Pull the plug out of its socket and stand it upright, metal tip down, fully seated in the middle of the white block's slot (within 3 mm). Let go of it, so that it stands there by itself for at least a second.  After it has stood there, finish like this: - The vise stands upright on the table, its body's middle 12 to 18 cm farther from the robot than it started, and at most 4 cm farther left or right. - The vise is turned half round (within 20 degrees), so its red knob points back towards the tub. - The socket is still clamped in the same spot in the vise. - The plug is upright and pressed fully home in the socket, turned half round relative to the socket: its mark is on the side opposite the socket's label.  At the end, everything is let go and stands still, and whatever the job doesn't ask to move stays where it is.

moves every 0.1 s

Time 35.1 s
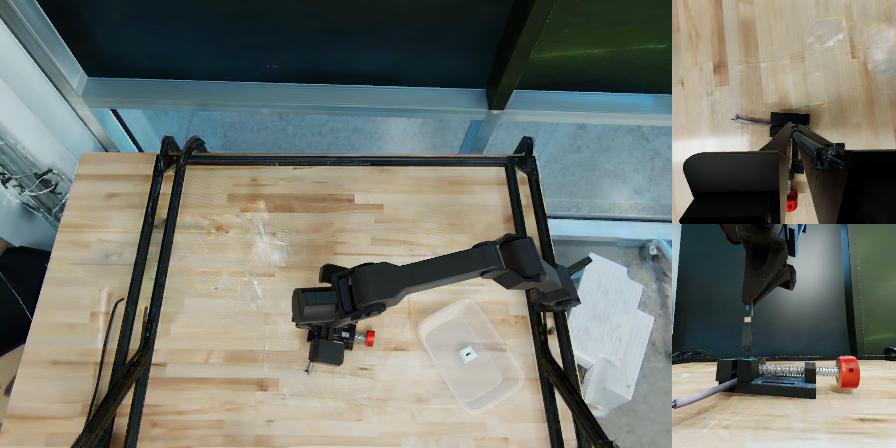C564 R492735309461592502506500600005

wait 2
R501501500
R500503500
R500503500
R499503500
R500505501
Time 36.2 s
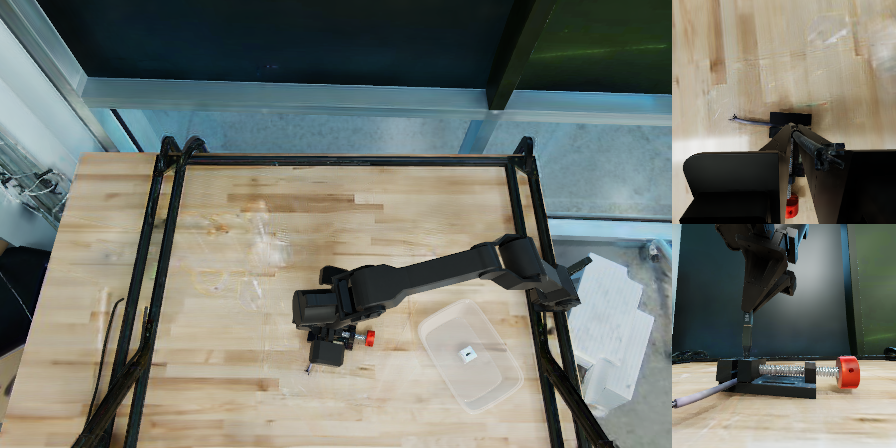C564 R492738309461592502506501600005

R500503500
R501503501
R500502500
hold
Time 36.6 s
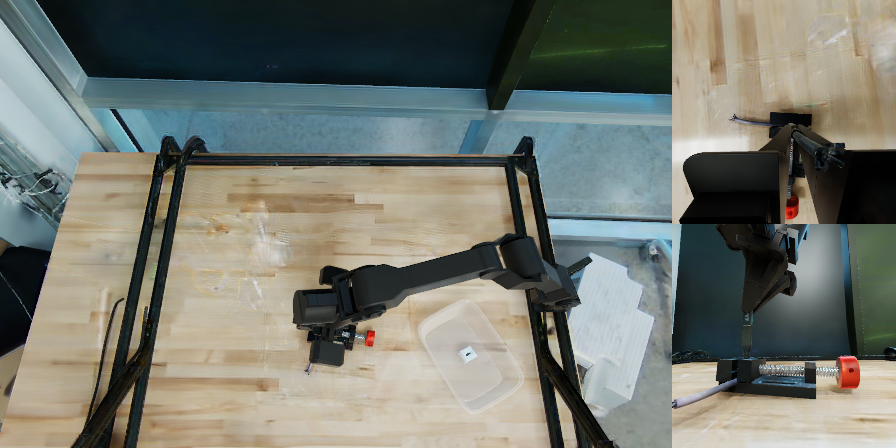C564 R492738309461592502506501600005

hold
R500502501
hold
R501502501
R501502501
R500502500
hold
R500500500500500500516
R501499500500500500516
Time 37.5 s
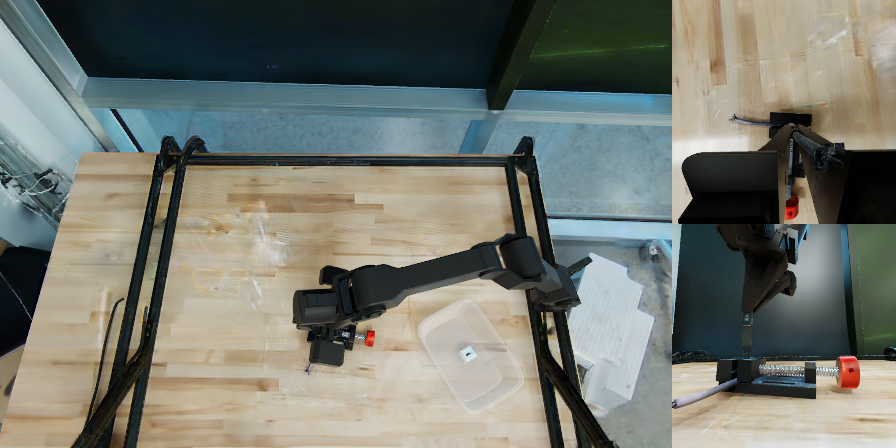C564 R492739309461592502506500600014

R503496500500500500539
R504489499499500501521
R502490500500500501512
R500493499
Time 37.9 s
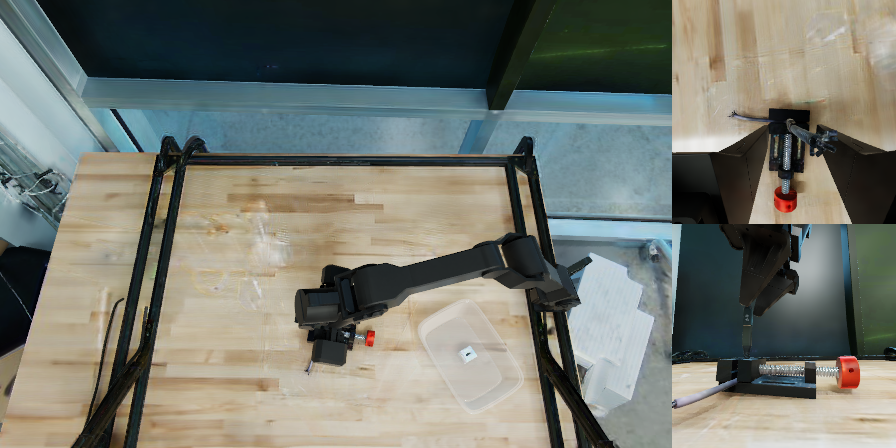C564 R493737309462592502506500600043

R499495500
R499497500
R500497500
R500497500
R499497500
R499498500
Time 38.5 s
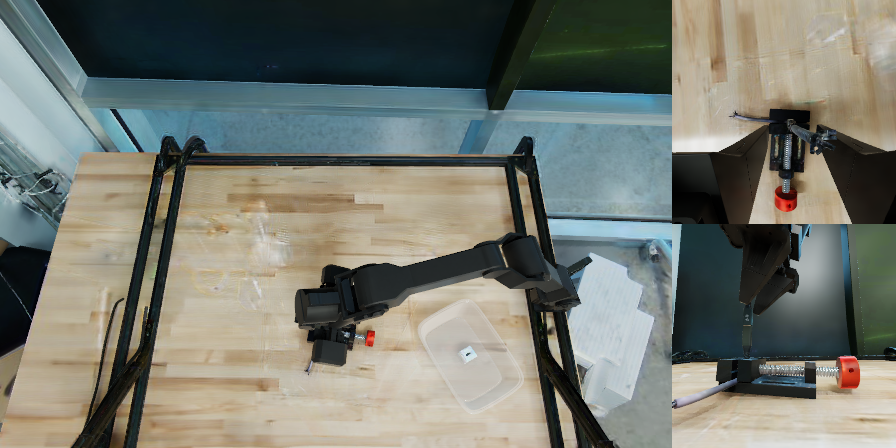C564 R493737309461592502506500600043

R500498500
hold
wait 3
R502503499
R506507497500501501500
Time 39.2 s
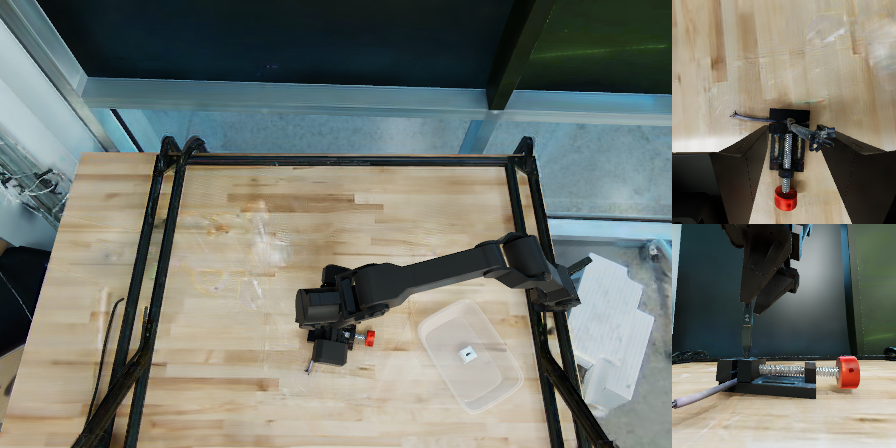C564 R494737309461592502506500600043

R512512495500502501500
R519517494500502502500
R524520495500502503500
R527522497500503503500
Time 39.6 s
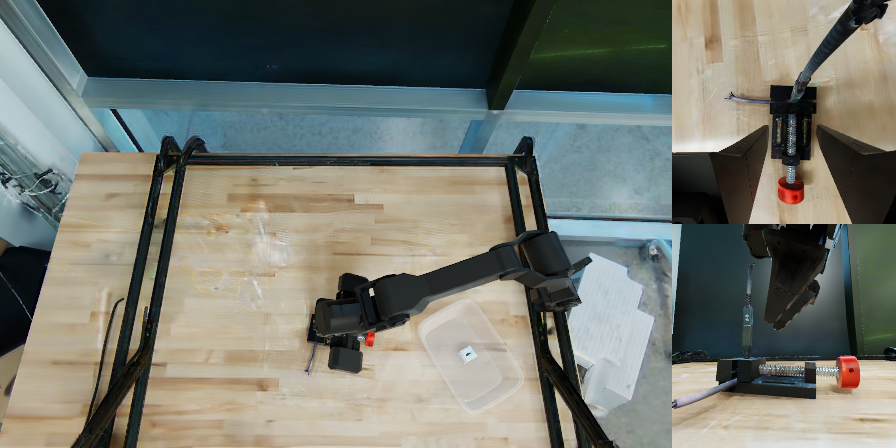C564 R502744307458591503509500600043

R527520497500503502500
R523515497500502502500
R515510499
R506504500
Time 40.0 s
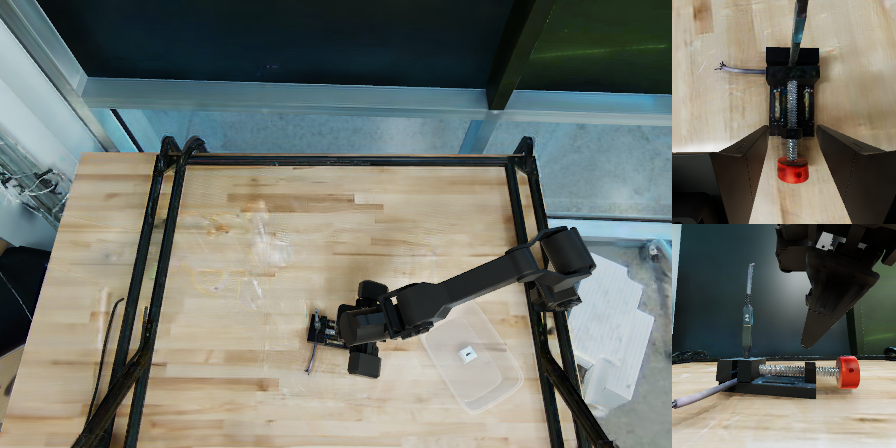C564 R510749306457590505511500599043

hold
hold
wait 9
R500505500
R500509500
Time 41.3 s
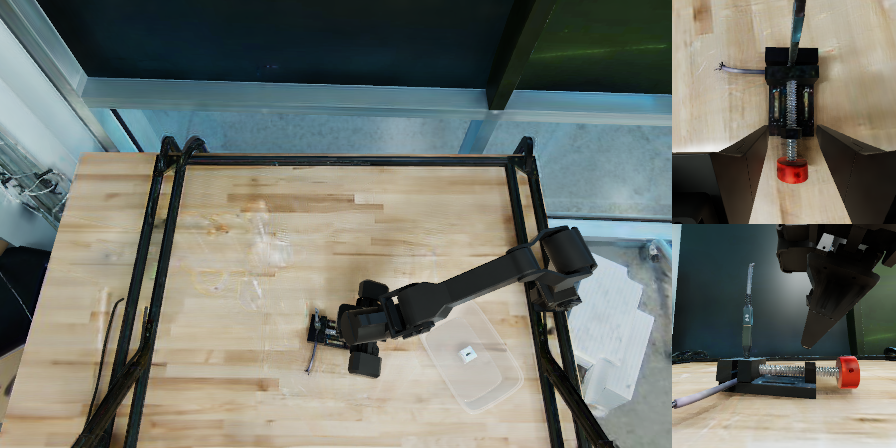C564 R510750306456590505511500599043

R500512500
R500511500500501500500
R500510501
R500506501
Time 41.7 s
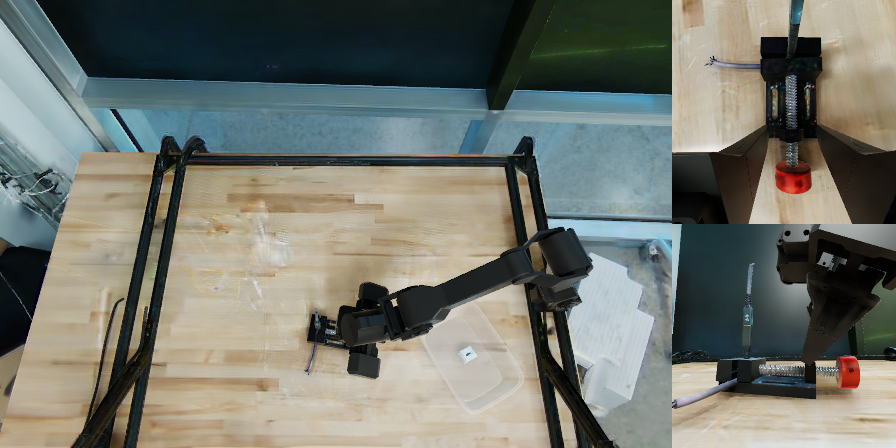C564 R510753306456590505512501599043

R500505500500500500496
R500506500
R501507500
R500506500
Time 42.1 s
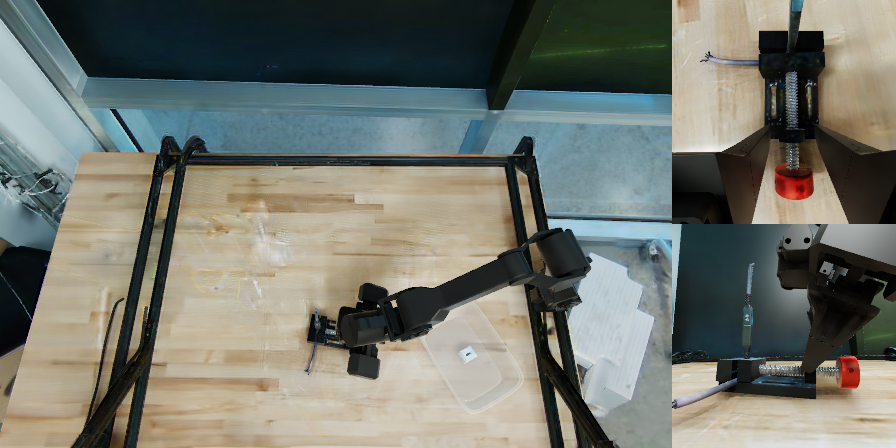C564 R510755306456589505512501599040

R500506499
R501506499
R501505500
R501504500500500499461
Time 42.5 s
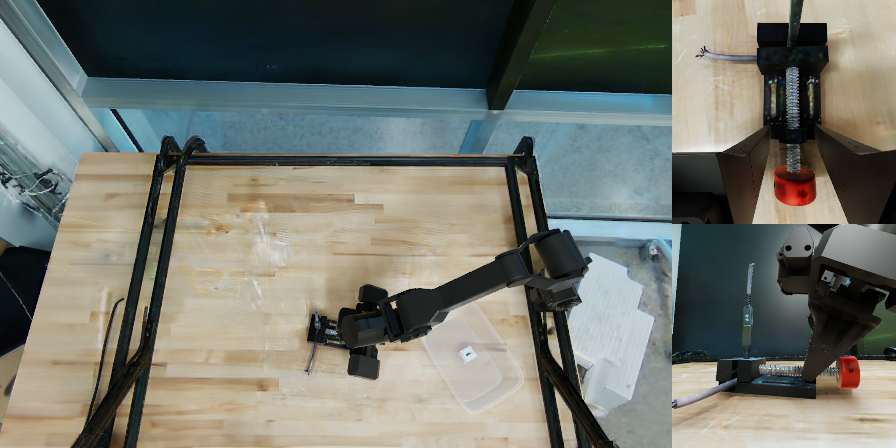C564 R510757306456589505512501599032

R500502501500500499461
R500500500500500500477
R500500501500500500481
R501501501500500499481
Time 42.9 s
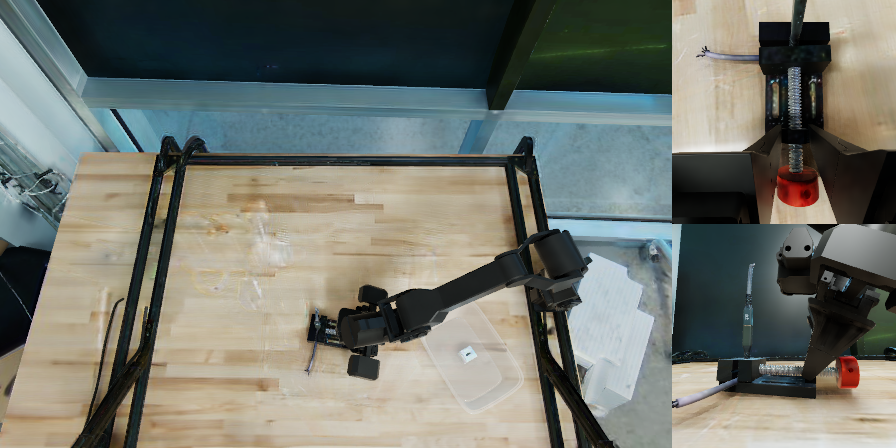C564 R510757306456590505512501599020

R501501501501500499481
R500493500
R500489500
R500489499
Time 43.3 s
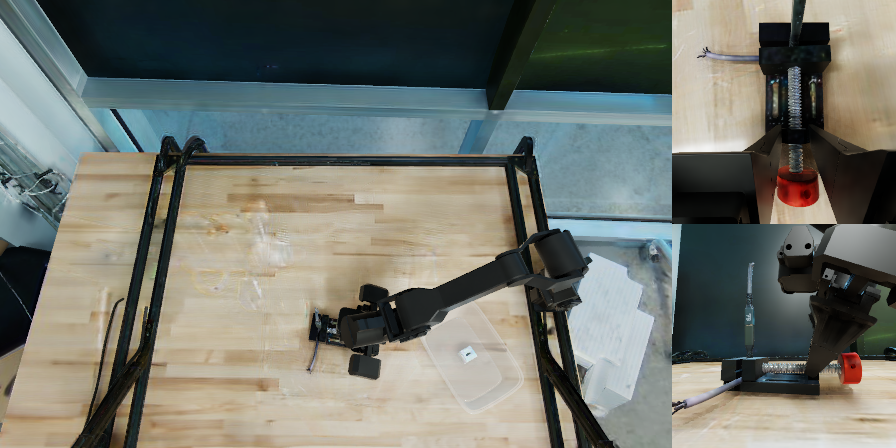C564 R510756307458590506512500599020

R499492499
R499495499
R499497499
R498496499
R498496500
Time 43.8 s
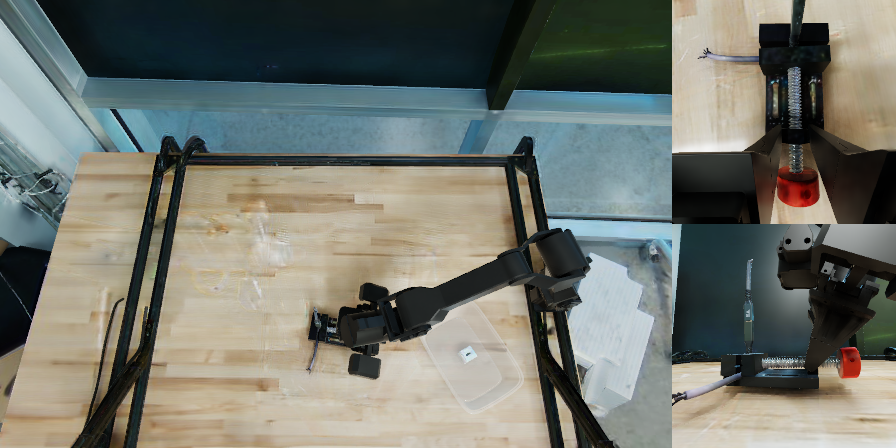C564 R510755307457590505512500599020

R499497499
hold
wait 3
R495500500500499500490
R482498500500494500490
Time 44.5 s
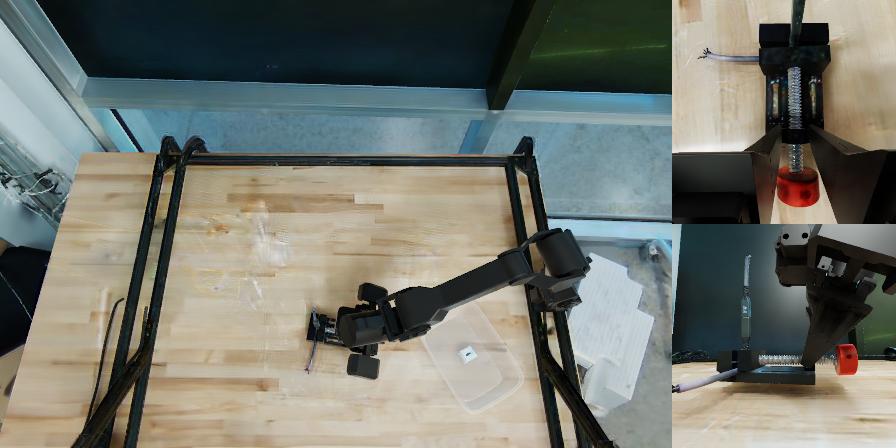C564 R508754306457590505511500599020

R467497501500489500490
R458497502501485500490
R458499503501484500490
R465500504501486501490
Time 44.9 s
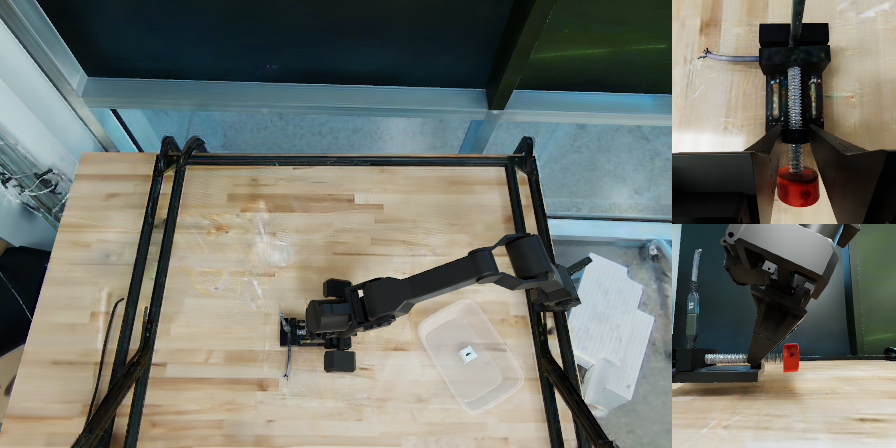C564 R493754307457590496491500600020

R477501503500490501490
R491501501500496500490
R499502499
hold
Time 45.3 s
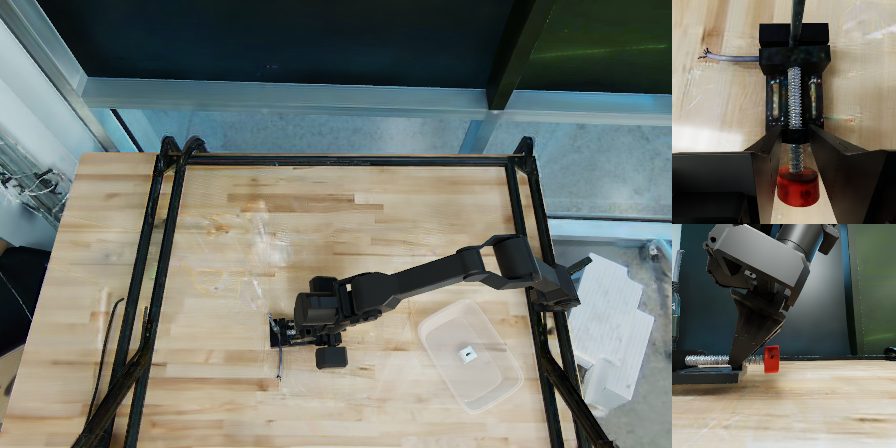C564 R489754308457590493485500599020

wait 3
R500502500
R500505500
R500506499
R500505499
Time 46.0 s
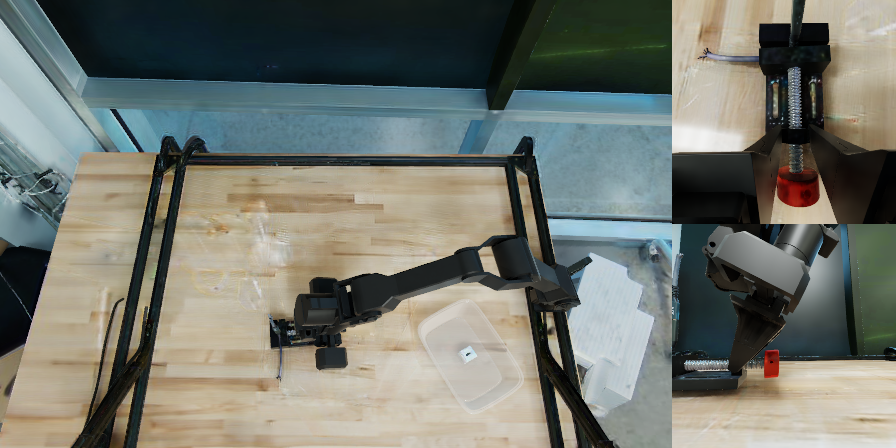C564 R489756308457590494485500599020

R500504500
R500504500
R501506500
R500504499
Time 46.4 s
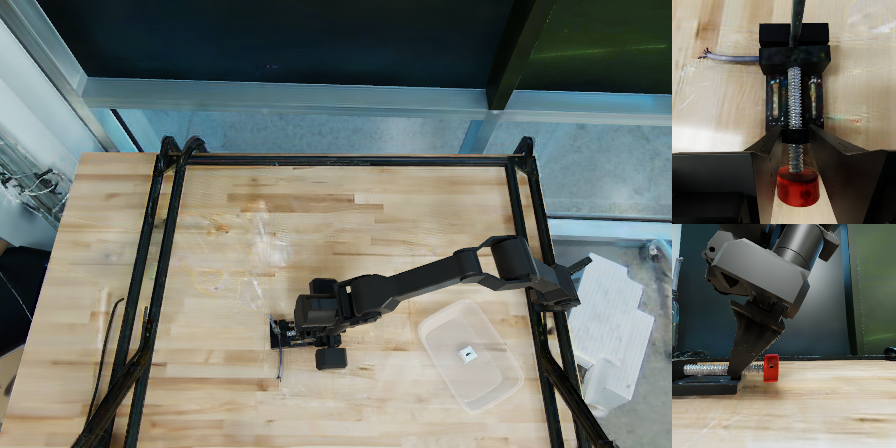C564 R488757308456590493485500599020

R500503499
R501502500
R501502500
R501502500
R501502500
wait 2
R501502500
hold
R500501500500500500518
R500501499500500500518
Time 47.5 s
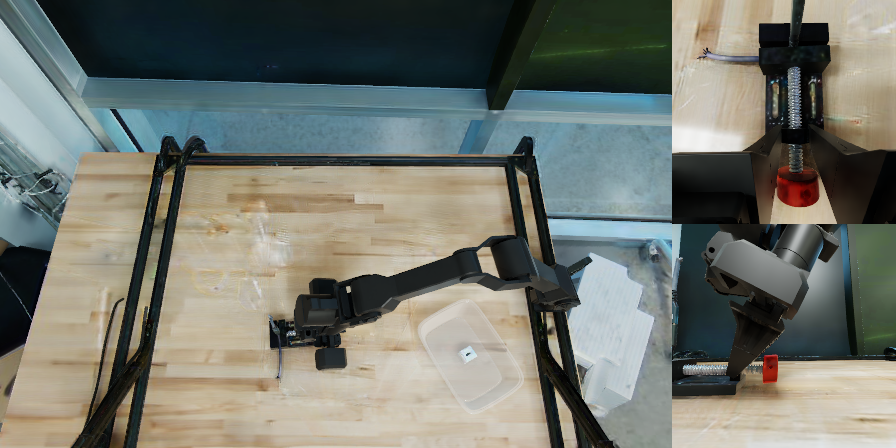C564 R488757308456590493485500599030

R501501500500500500516
hold
hold
hold
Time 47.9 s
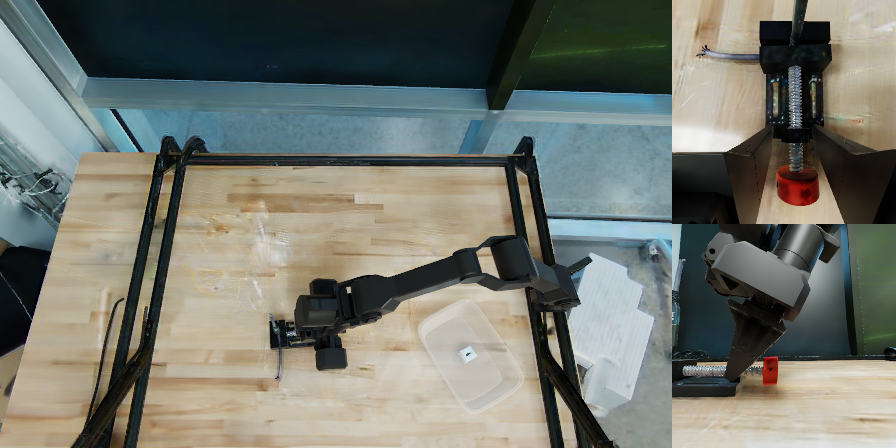C564 R488757307456590493485500599035

hold
R500496501500500500540
R500491500500500500540
R500493500500500500536
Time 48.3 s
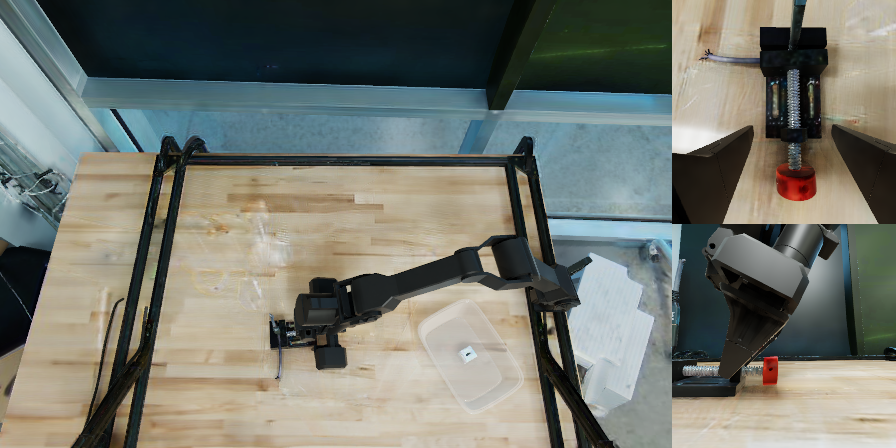C564 R488755308456590493485500599077

R500498500500500500515
hold
hold
hold
R508490500
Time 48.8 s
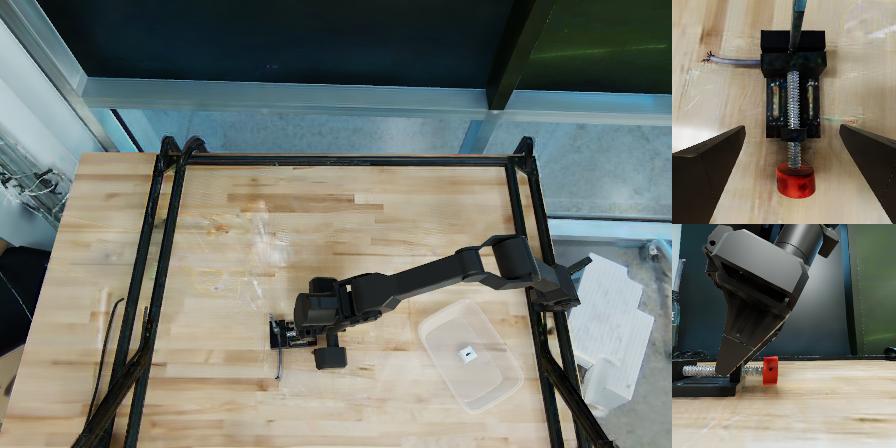C564 R489754308456590493485500599087

R527469499
R544455499
R540463500
R520483501
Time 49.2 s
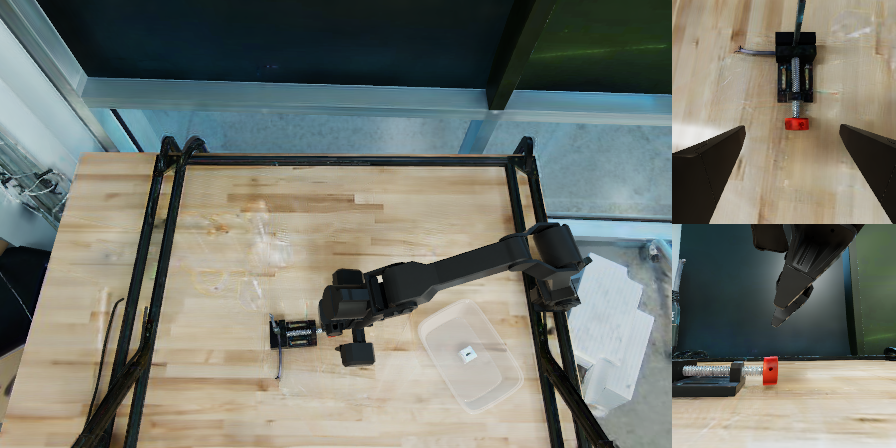C564 R501740307455589493485501599087

R505497501
hold
hold
hold
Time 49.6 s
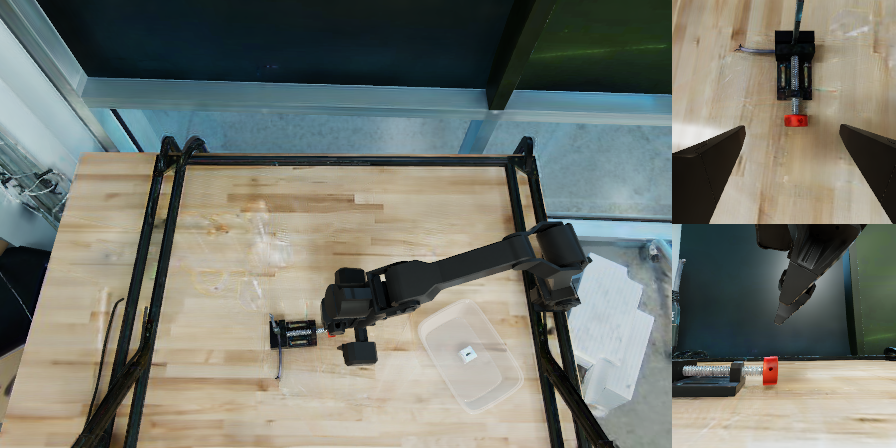C564 R502739308456589493485501599087

hold
hold
hold
hold
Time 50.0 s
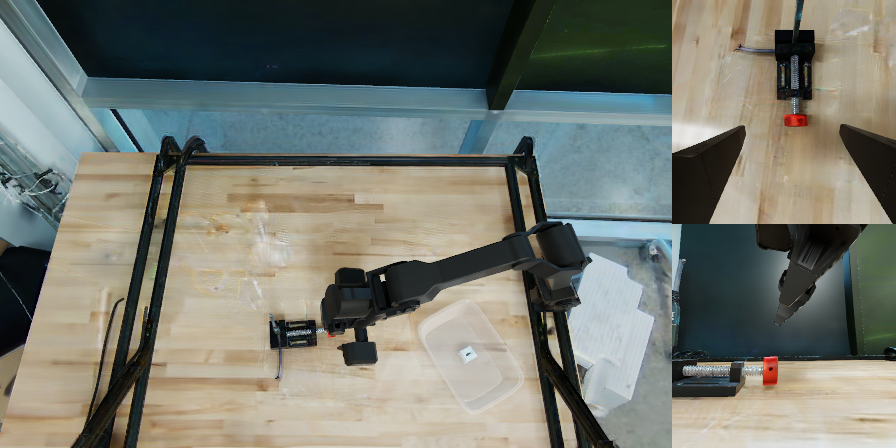C564 R502740308456589493485500599087

hold
hold
hold
hold
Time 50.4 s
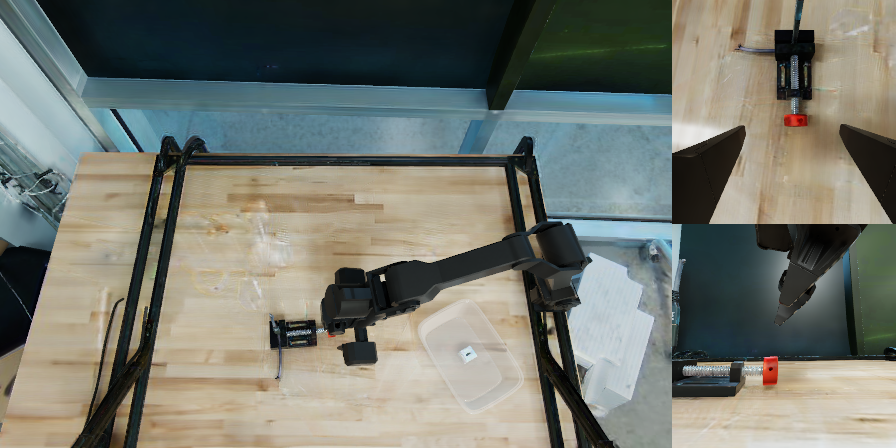C564 R502740308456589493485500599087

done
